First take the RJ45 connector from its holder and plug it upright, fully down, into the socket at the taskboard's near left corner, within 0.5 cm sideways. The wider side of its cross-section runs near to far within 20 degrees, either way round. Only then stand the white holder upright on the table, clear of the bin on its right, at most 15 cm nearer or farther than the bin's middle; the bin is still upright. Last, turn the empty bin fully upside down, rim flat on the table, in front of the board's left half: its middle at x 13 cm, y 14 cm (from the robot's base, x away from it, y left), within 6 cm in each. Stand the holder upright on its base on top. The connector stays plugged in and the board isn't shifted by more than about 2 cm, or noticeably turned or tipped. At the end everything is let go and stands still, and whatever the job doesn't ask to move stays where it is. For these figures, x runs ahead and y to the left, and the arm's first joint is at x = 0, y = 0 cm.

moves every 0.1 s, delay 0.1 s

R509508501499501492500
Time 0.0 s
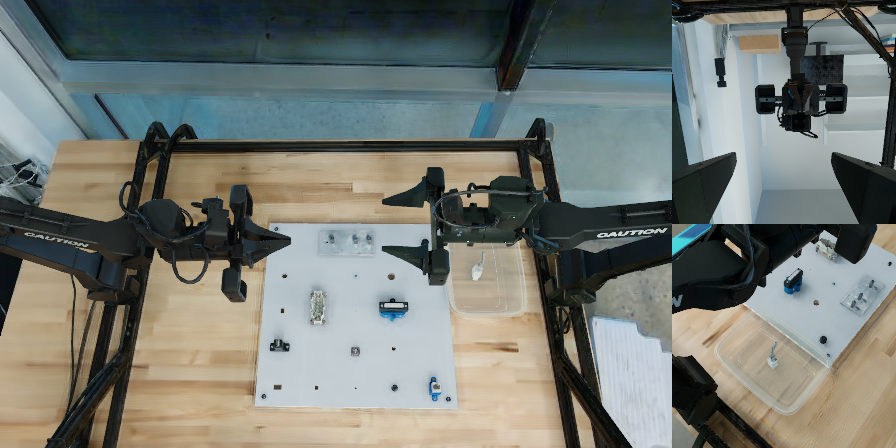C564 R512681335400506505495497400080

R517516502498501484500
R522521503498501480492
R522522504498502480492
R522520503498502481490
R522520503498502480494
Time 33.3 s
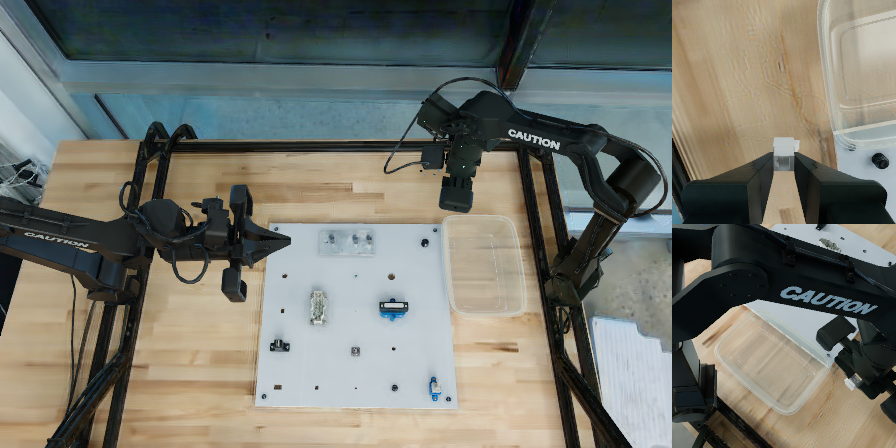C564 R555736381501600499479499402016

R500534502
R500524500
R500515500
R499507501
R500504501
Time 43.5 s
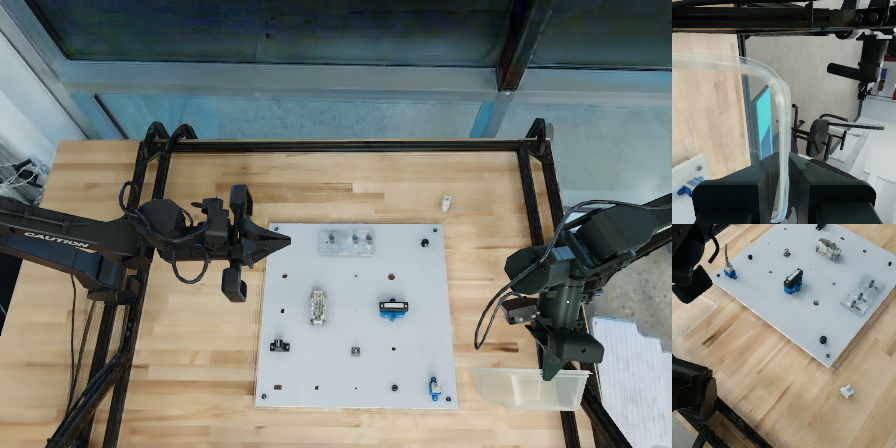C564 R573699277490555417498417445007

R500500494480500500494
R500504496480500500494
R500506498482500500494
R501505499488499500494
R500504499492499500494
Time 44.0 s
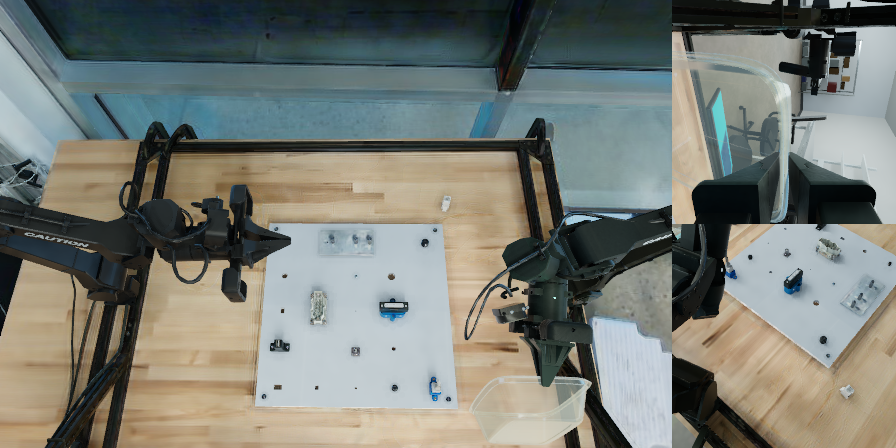C564 R573700275489526404499403474007

R500504499493500501494
R501505499492500500494
R501504499492500500494
R500505500492500500494
R500503500496500500494
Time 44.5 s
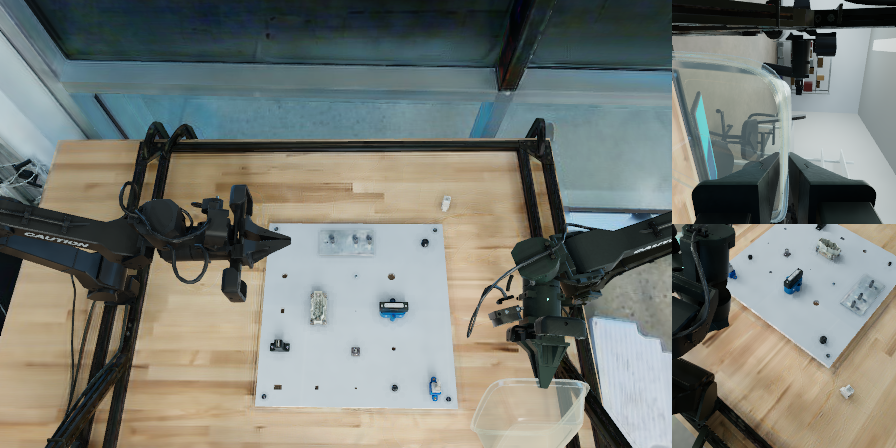C564 R573703274489513401499401487007

hold
hold
hold
hold
hold
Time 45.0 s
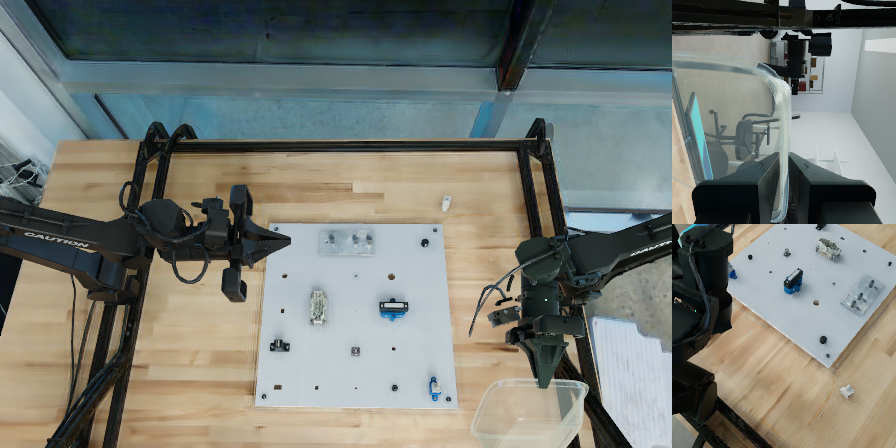C564 R573703274489510401499401490007

hold
R500502500
R500504500
R500505500
R500503500
R500503500
R500504500
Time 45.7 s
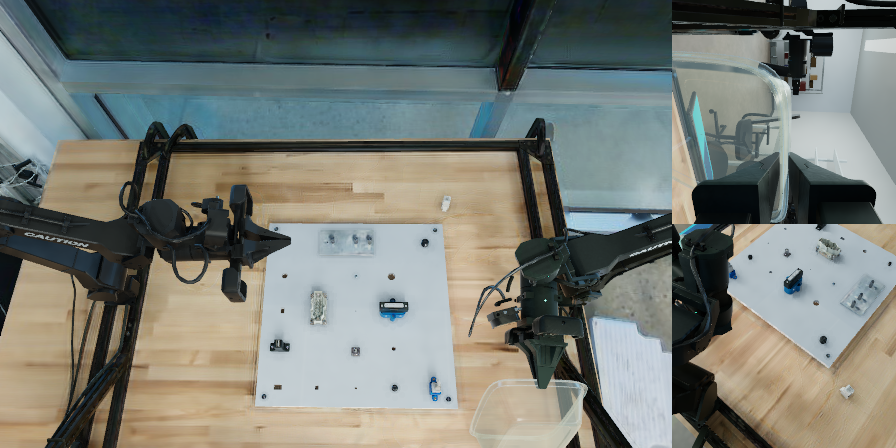C564 R573704274489510401500401490007

R500500500
R500500500
hold
hold
hold
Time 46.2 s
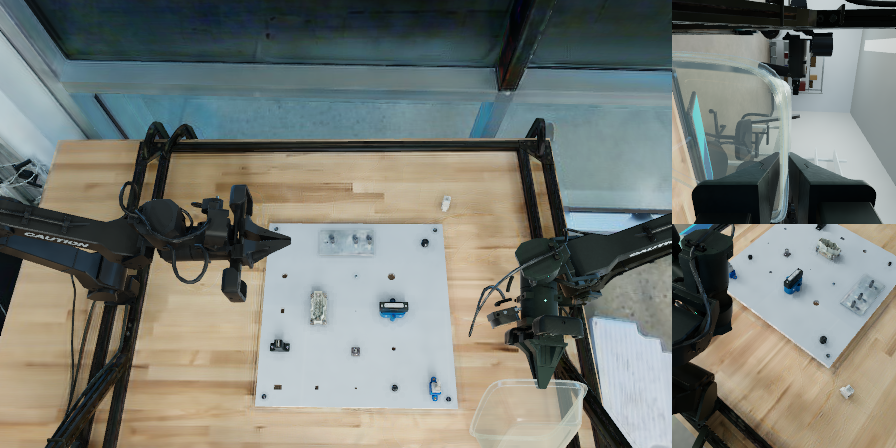C564 R573704274489510401500401490007

R500500501500500500514
R500498502501499500508
R500498505502499501511
R500500508503500501500
R499503511504501500511
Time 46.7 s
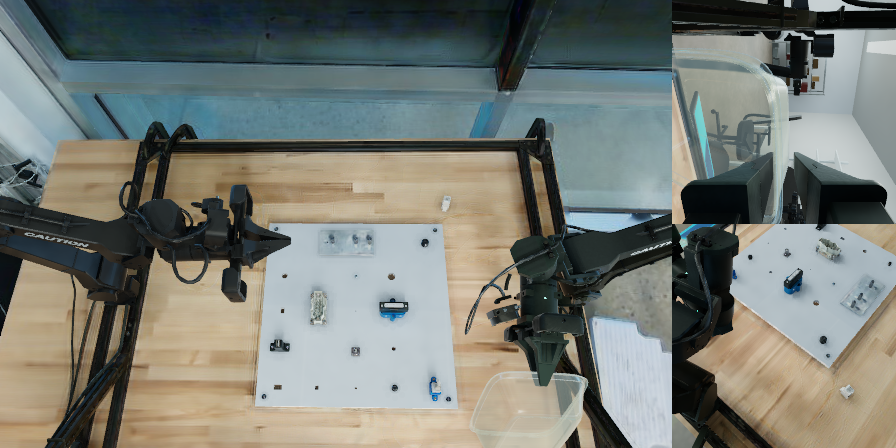C564 R573704275489512401500401488018

R499505514506502500509
R500507517507503501514
R500509519507503501509
R499510520507503500515
R499510520508502500511
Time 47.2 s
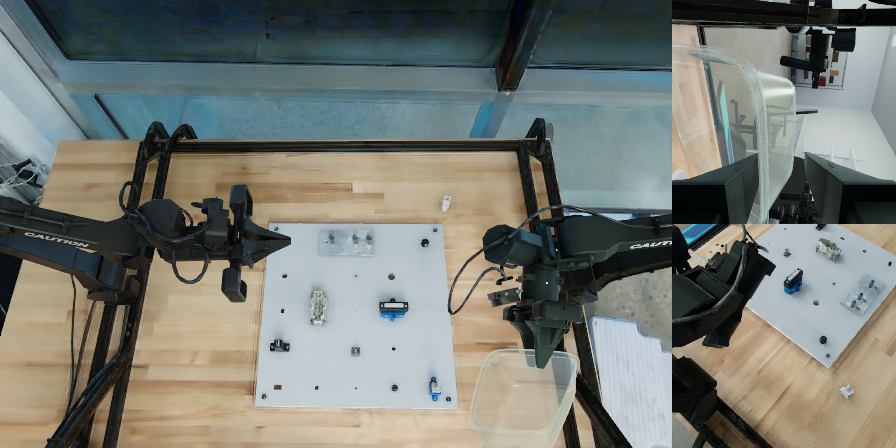C564 R573707284485523404501403477037

R499512519508502501517
R500514518508502502512
R500515517507503501517
R500516517506502500511
R499518516507501500516
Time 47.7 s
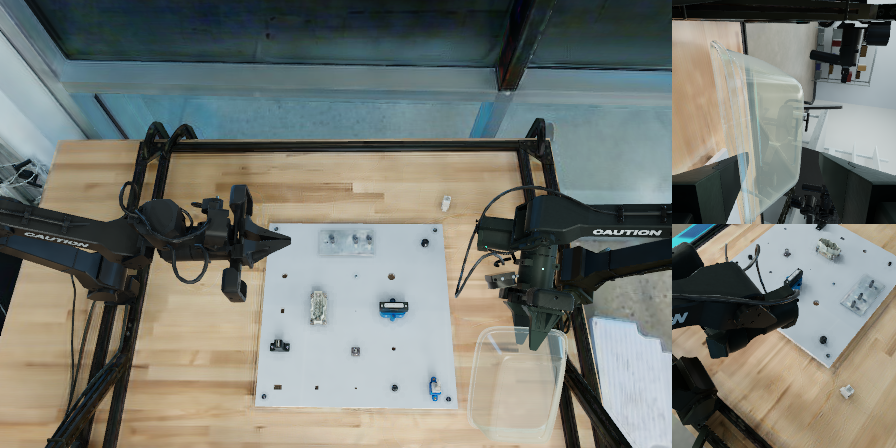C564 R573714293482535408499406465062

R499519514508500500511
R500521512508500499511
R500522511509499499505
R500523510511498499500
R501523508511497499500
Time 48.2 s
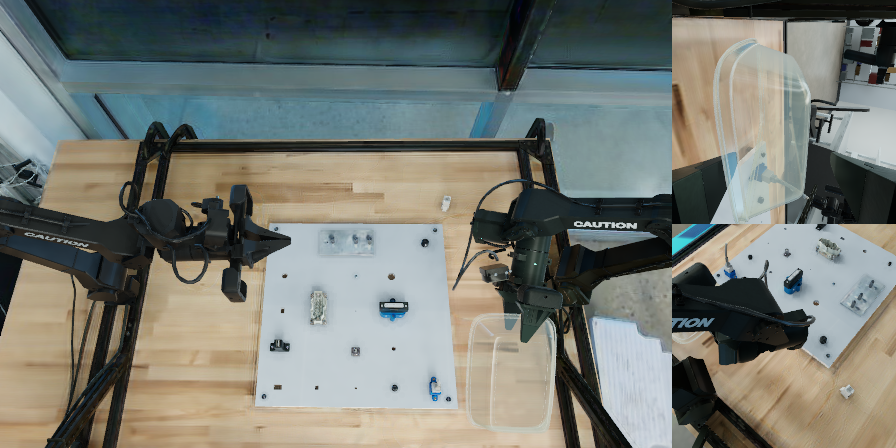C564 R573725299483548414499412452079

R501521508510498499500
R500519508509498499500
R500518507508498498500
R500516507506499498500
R501514507504499498500
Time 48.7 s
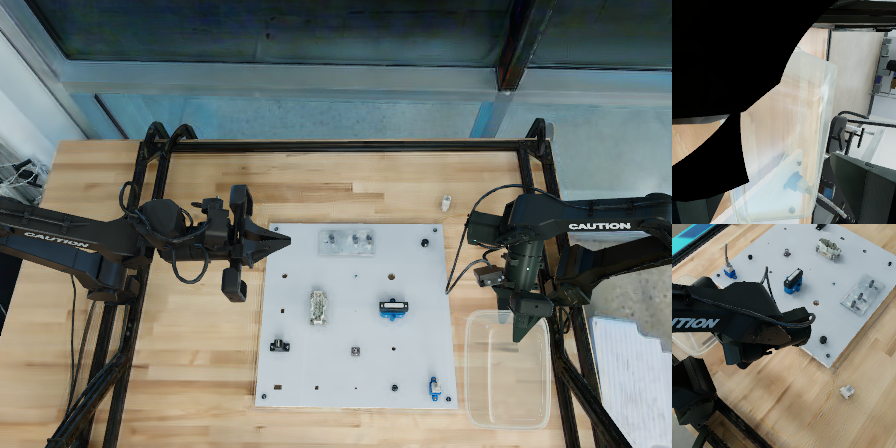C564 R573735303488561422499421439079

R501513508503498498500
R501512507502498499500
R501511507502498499500
R500510505
R500510505
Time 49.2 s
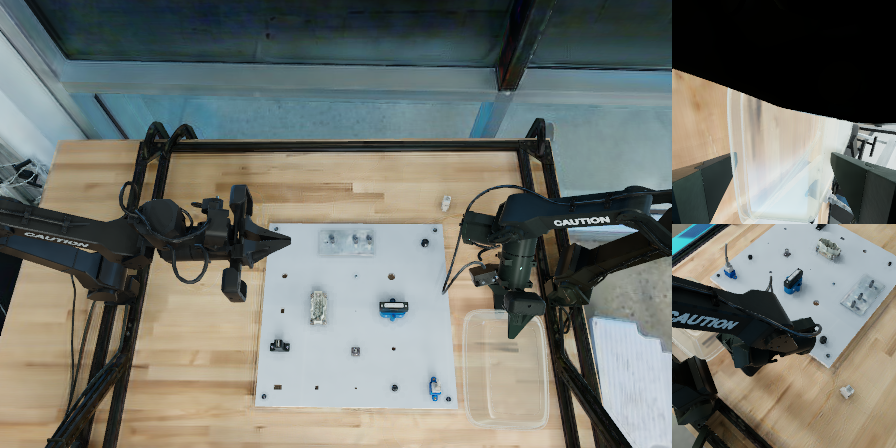C564 R574741307492565424499424435079

R500508504
R501507505
R500505506
R500504508
R500502511
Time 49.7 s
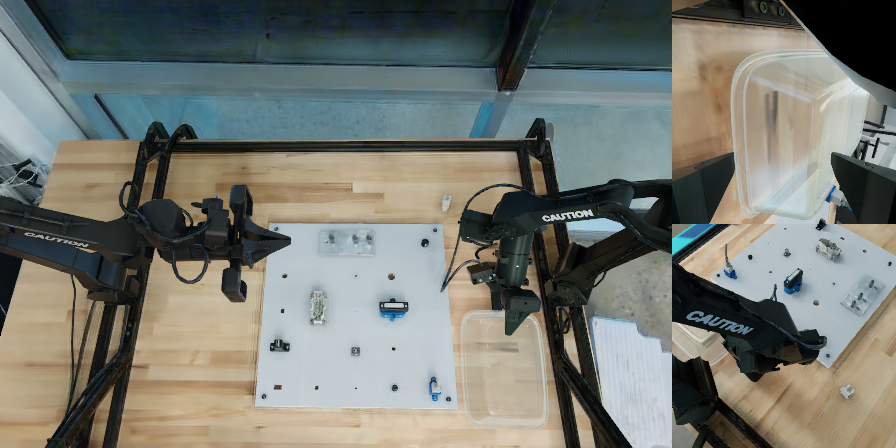C564 R574744309492565424499424435080

R500500512
R500499514
R500500515
R498495518
R497491520501500500500
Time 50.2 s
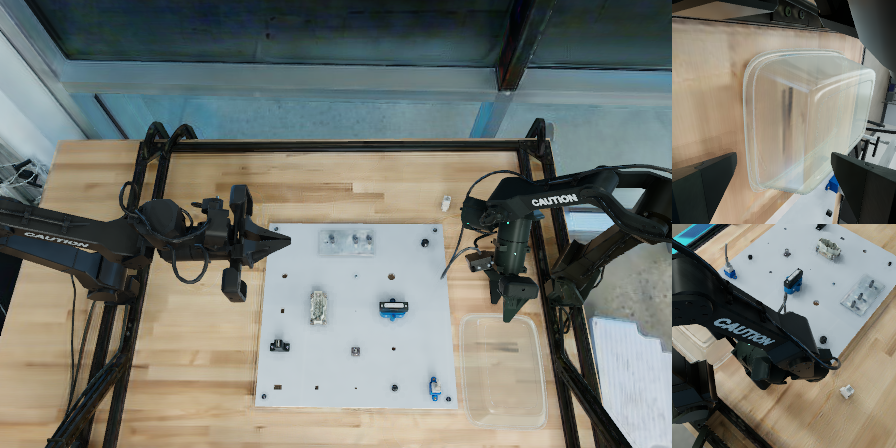C564 R574744316492565424499424435080

R495483518506500500500
R495478515511500499500
R494475513513500499500
R494475512514500500500
R496485507509500500500
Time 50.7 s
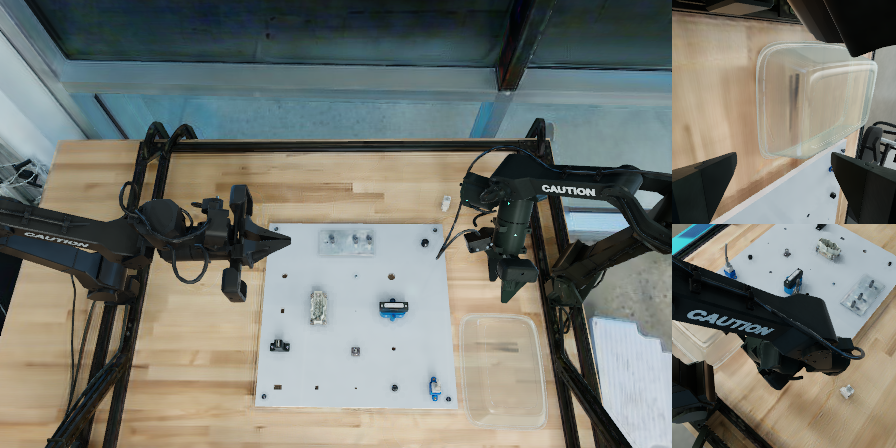C564 R572735324492575434499434425080

R499495502503500500500
hold
hold
hold
hold
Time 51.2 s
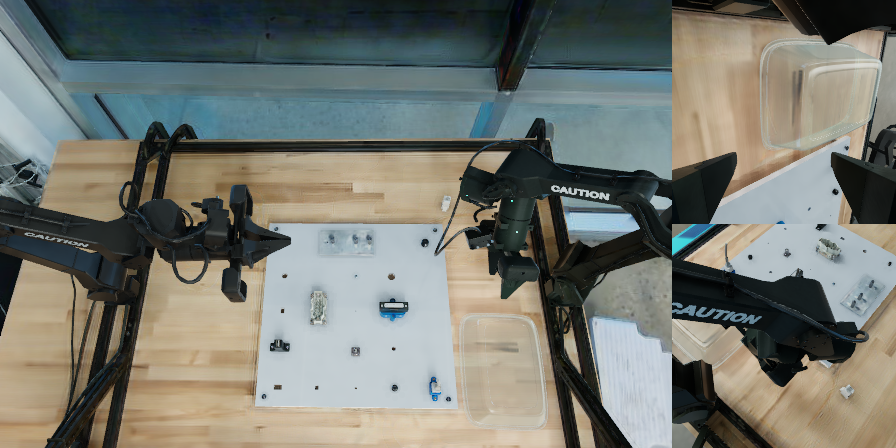C564 R571733325493578438499438421080

R495501514505502499492
R490503528511503498492
R488503530512503498495
R488504530511504498491
R487504533512504498492
R488504531511504498495
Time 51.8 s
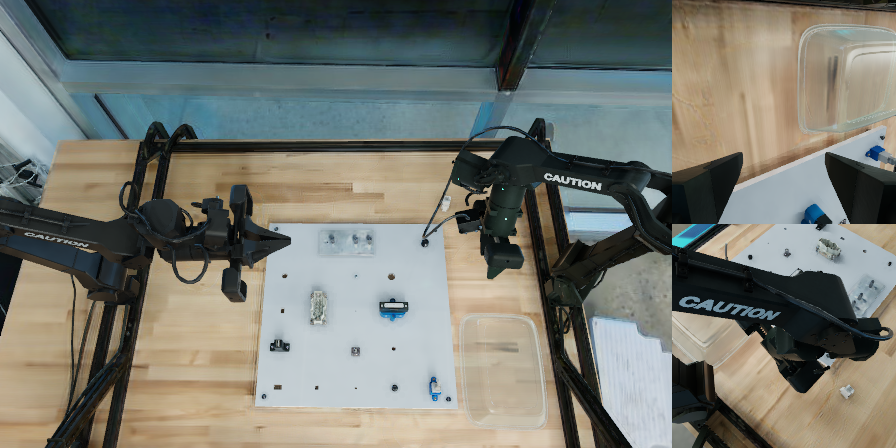C564 R567734338493587452493452413067

R488504531511503498491
R488504533512504497491
R488503531512503498494
R488503531512503498491
R487504533512504498492
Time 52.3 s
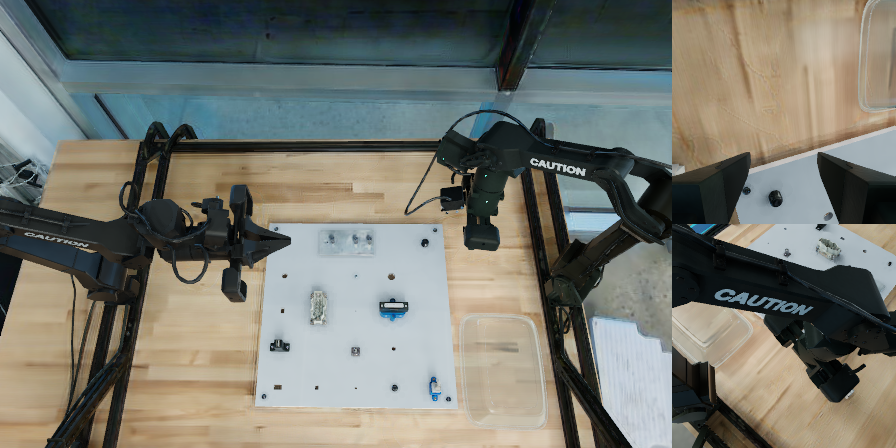C564 R561736353495595471487470406055

R488503531512503498495
R489503530512503498491
R488503531512503498491
R489504530510504498494
R493502518506502499500
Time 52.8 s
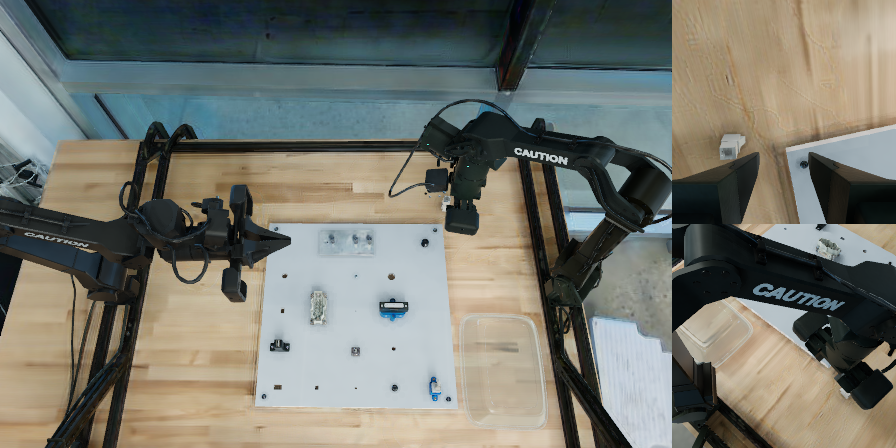C564 R556738369498600490481490402041

R495503513504501499500
R494505514503501500500
R494505515503501500500
R495505512
R496504509502500499500
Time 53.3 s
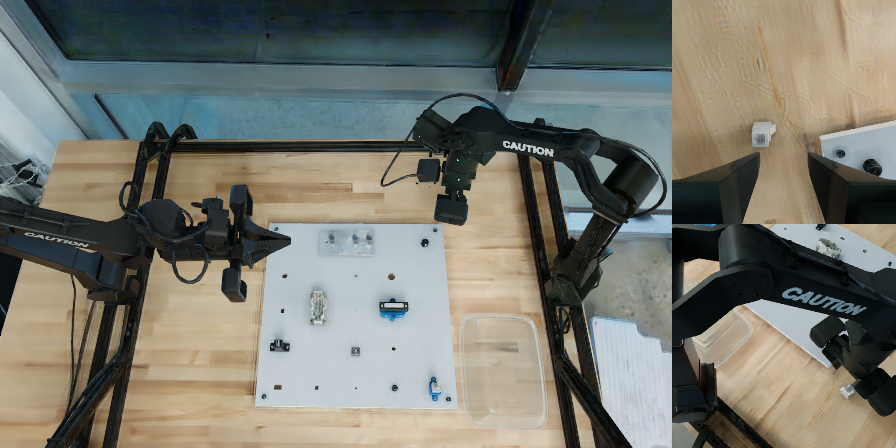C564 R553741376499600497478497402040

R496503508
R497502507
R498501506501501500500
R498502506
R498502506502501500500
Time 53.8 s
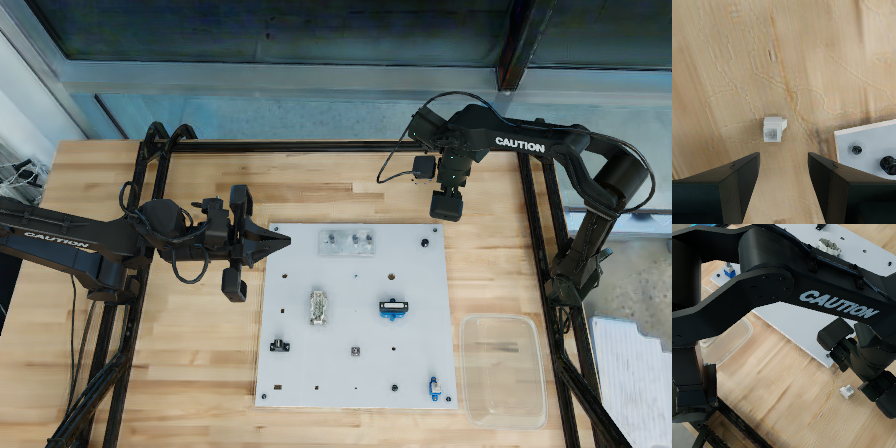C564 R552742380500600498478498402040

R498501505
R499500503
hold
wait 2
R507508502500498500500
R514515502500496500500
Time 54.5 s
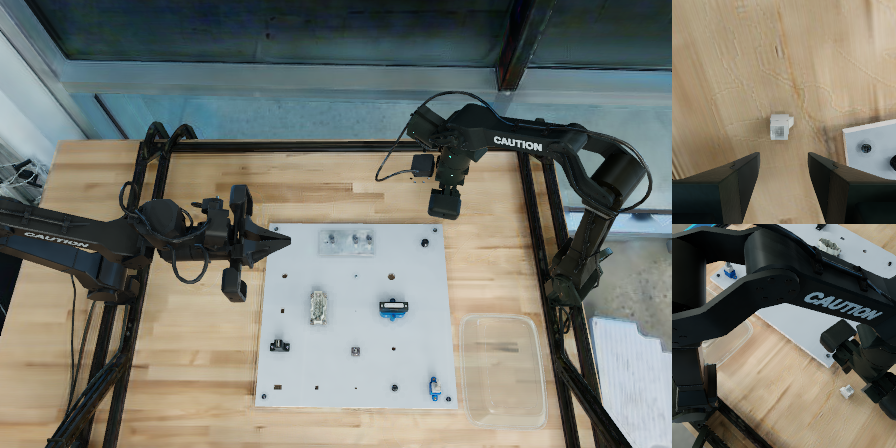C564 R552743381500600500477500403040

R511516502
R503511500
R500507500
R500505500
R500503500
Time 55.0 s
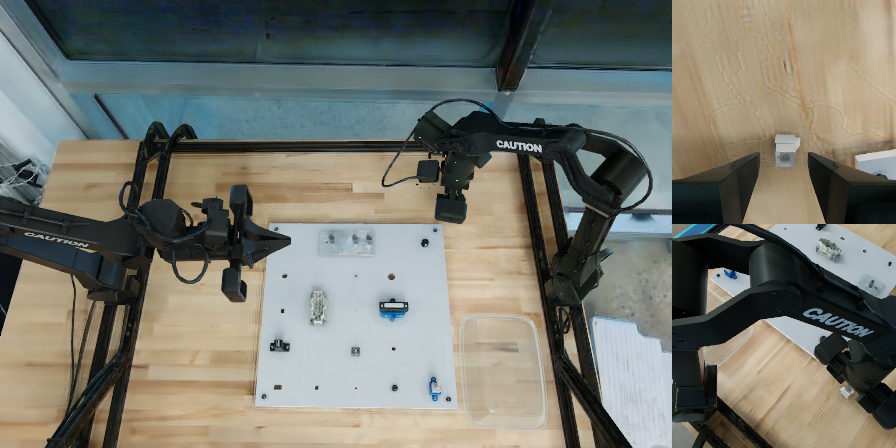C564 R555749382500600500481500402040

R500502500
R500501500500500500460
R500500500500500500460
R500500500500500500473
R500500500500500500484
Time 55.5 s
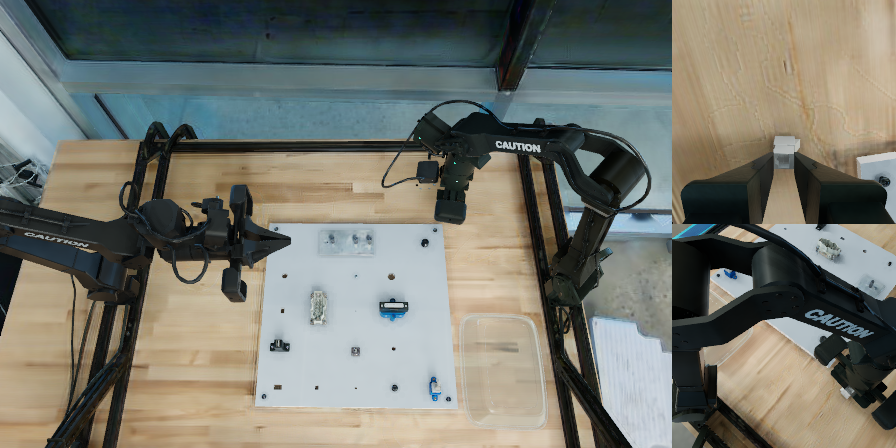C564 R555749382500600500481500402016

R500500500500500500484
R500500500500500500484
R500496500
R500492500
R500480500
R501471500
R500479500
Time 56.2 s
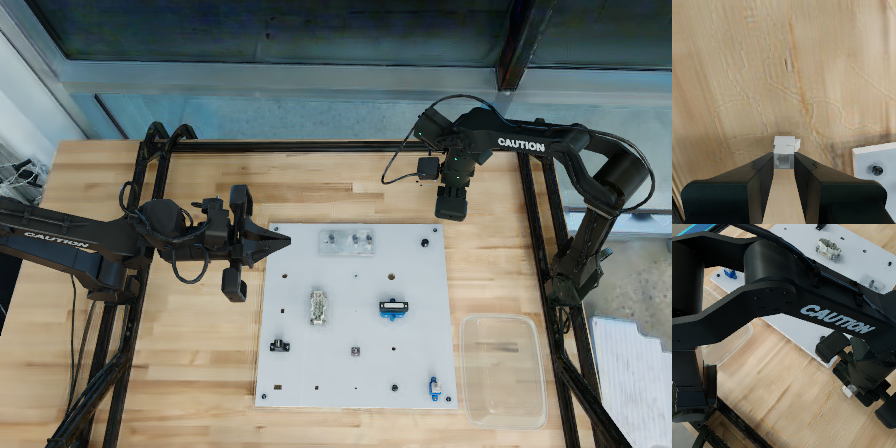C564 R555744382500600500481500402016

R500493500
hold
hold
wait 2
R502478494
R504455488
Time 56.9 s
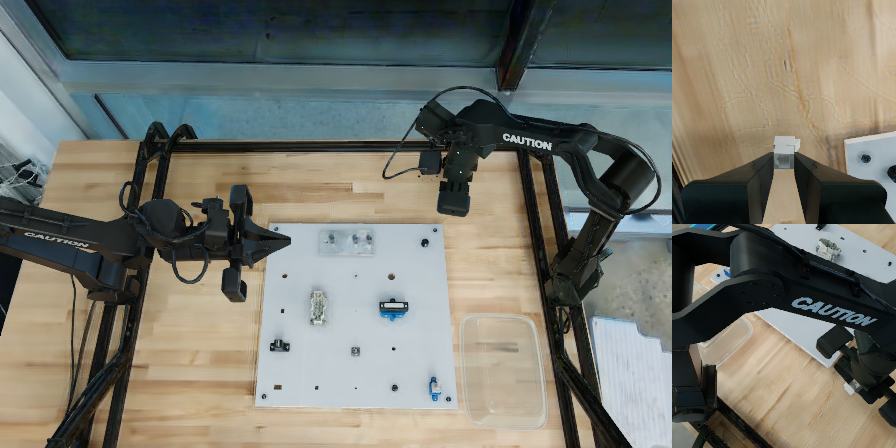C564 R555740382500600500481500402016

R506463476
R508484468
R508495464
R506496477
R506499477
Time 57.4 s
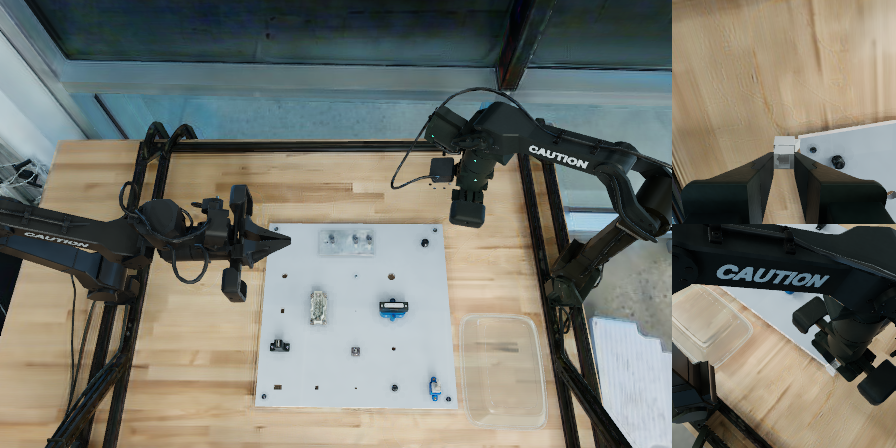C564 R558728369500600500481500402016

R507500470
R508500463499500500490
R506500476
R506500475
R507500469
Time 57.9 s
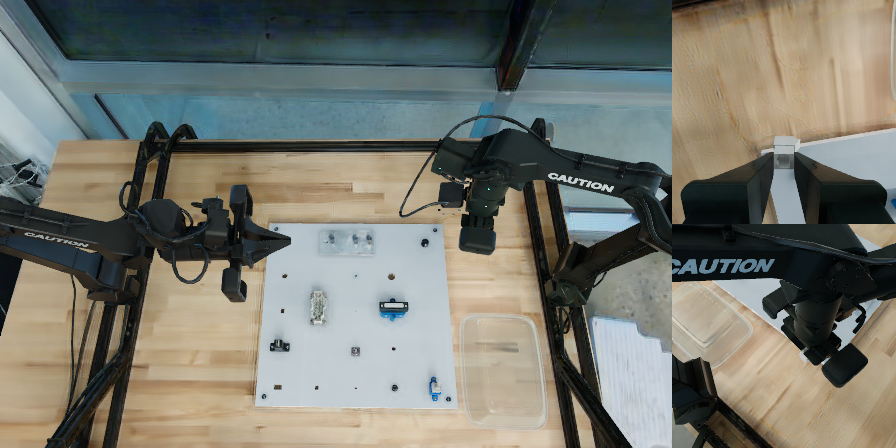C564 R561727355500600500481500402016

R509500463
R506500476
R506500475
R507501470
R509501463499500500490
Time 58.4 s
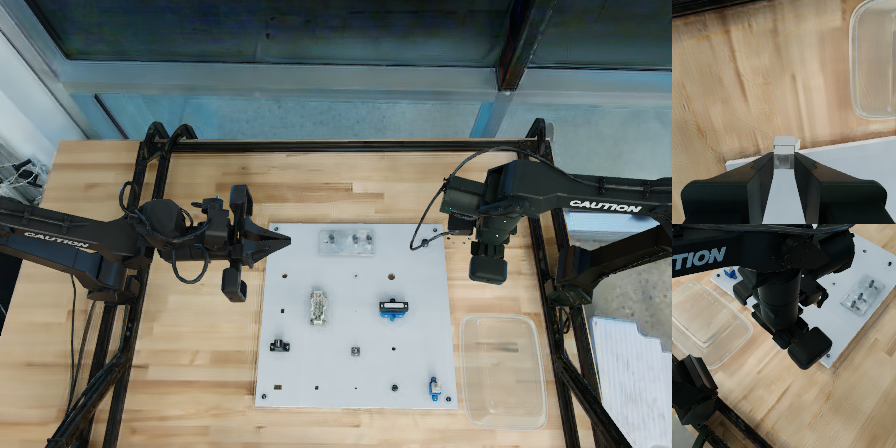C564 R564727340500600501481501402016

R506500476
R505500476
R506500469
R509500463
R506500476
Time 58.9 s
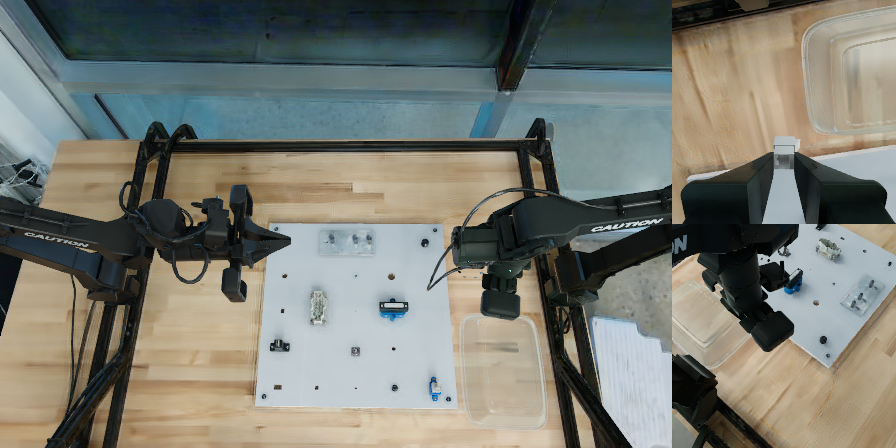C564 R567727325500600500481500402016

R506500476
R507500469
R508500463499501500490
R505501476
R505501476
